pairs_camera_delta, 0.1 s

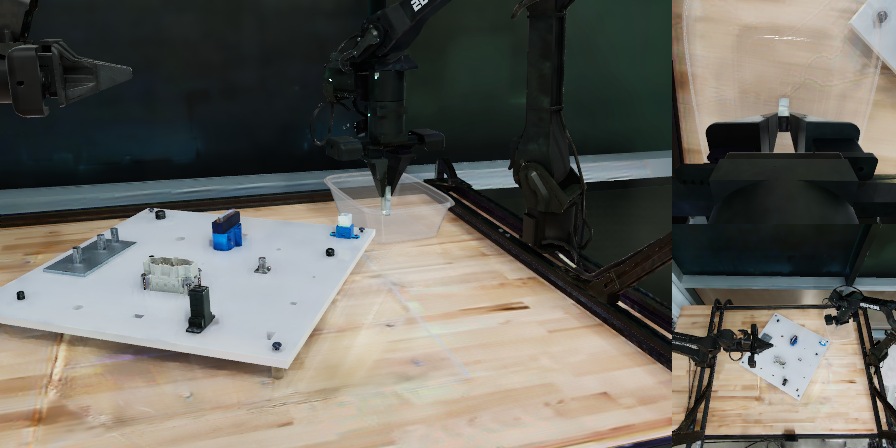R 80 -55 1021, 2 95 32, -92 14 -37, 10. Camera 348, 0 -94 -33

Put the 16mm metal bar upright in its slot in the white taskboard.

position x=-5 y=-36 z=-21 rotation rx=+0.1 ry=+0.1 rz=+0.5 grip=-10
